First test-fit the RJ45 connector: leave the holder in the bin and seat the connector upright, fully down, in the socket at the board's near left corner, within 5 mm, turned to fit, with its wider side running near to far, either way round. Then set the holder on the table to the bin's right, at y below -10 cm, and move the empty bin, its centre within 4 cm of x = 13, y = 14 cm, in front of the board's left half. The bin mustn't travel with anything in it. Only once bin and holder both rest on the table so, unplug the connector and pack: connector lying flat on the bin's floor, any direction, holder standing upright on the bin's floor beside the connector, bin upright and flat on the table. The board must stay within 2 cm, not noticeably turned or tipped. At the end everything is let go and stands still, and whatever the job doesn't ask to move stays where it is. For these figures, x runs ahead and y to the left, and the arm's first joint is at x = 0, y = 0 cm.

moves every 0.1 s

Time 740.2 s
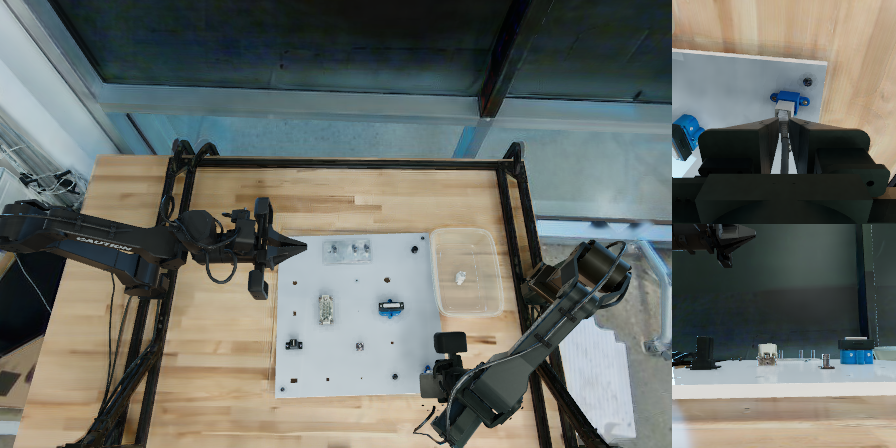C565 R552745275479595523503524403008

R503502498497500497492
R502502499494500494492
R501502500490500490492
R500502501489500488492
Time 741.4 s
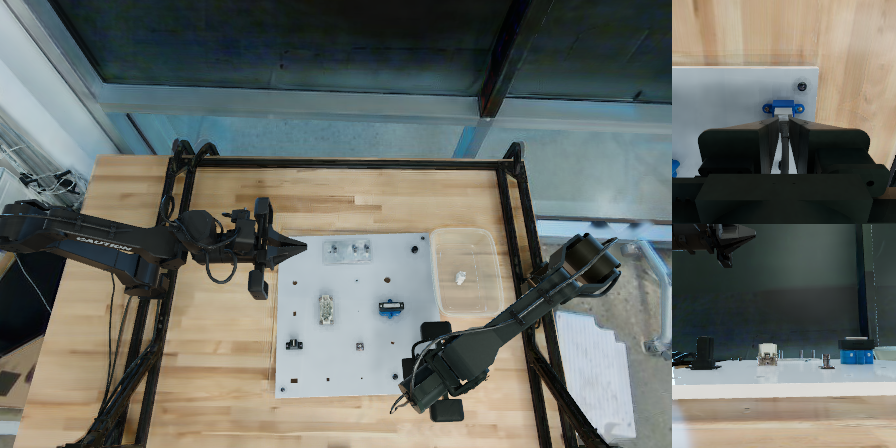C565 R551748276501600500504500400008

R500504500
hold
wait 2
R500501500500500500518
R500501500500500500518
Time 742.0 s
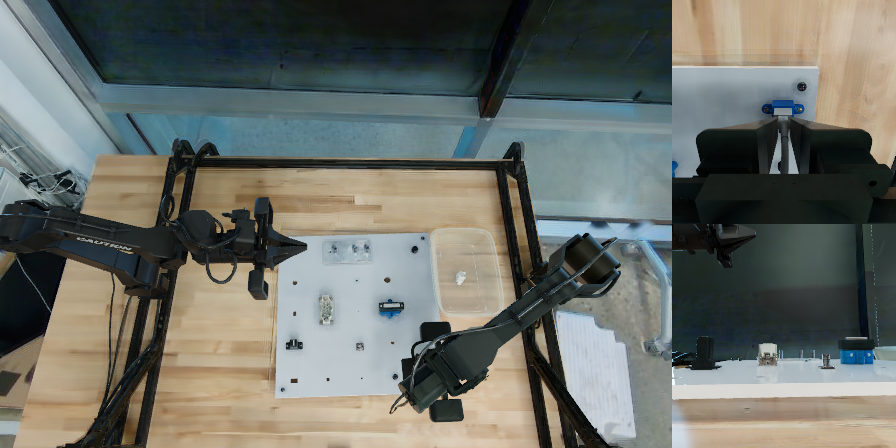C565 R551748276501600499504499400016

R500501500500500500515
R501501502
hold
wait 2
R504492500
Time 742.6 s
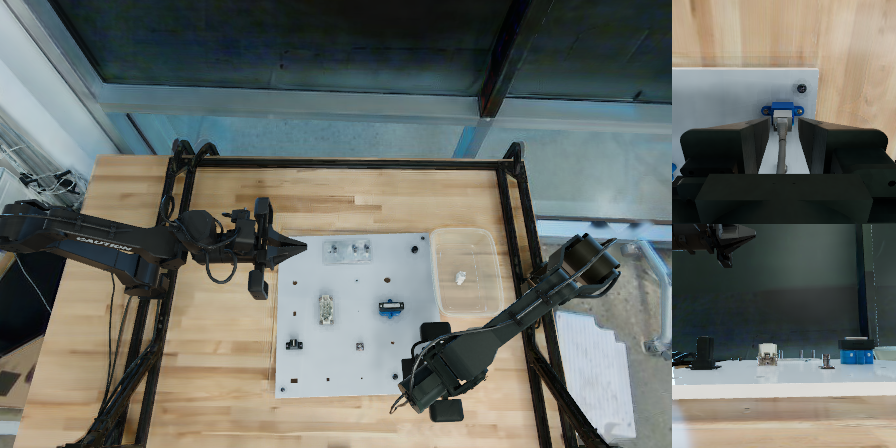C565 R552748276501600499504499400025

R509484500
R520483502
R529486504
R525492504
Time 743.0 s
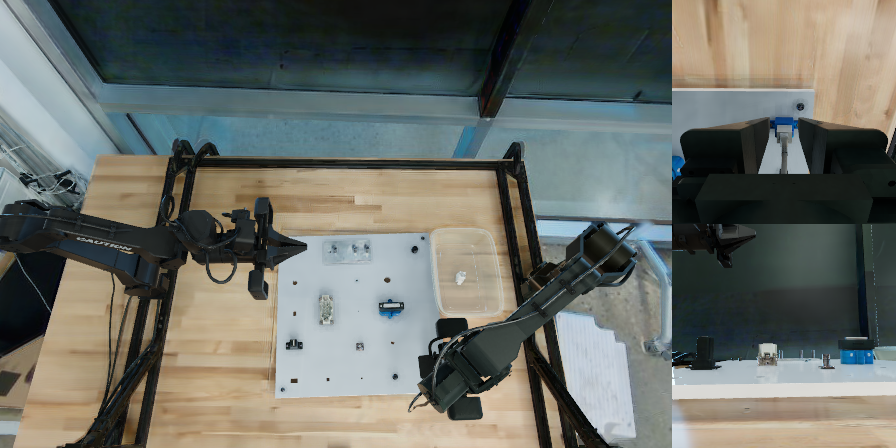C565 R560742277501600500504500400025

R516496516500502499511
R512499529500504499511
R511499532501505500506
R508500533501504500500
